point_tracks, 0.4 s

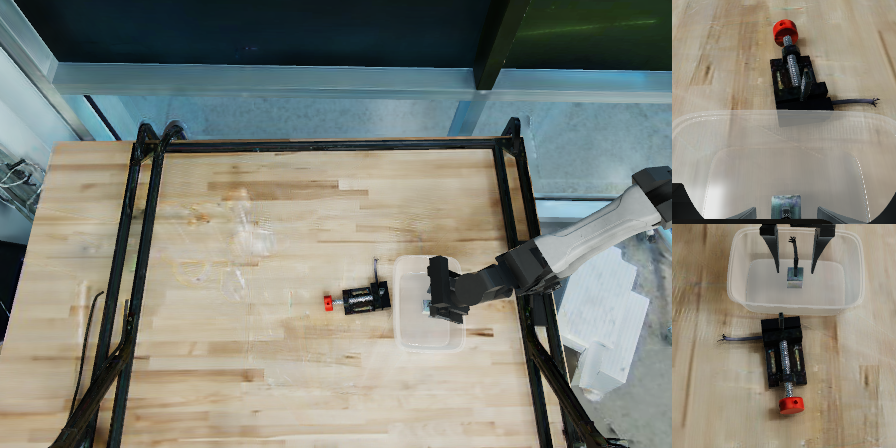R 211 173 1056, -69 27 67, 2 -92 40, 52. Camera 1076, 0 -40 -92
0: (482.8, 294.1, 0.976)
1: (434.3, 320.4, 1.042)
2: (432.4, 287.8, 1.071)

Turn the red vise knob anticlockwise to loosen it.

0: (493.7, 284.4, 0.917)
1: (442.3, 312.9, 0.985)
2: (440.1, 277.6, 1.013)
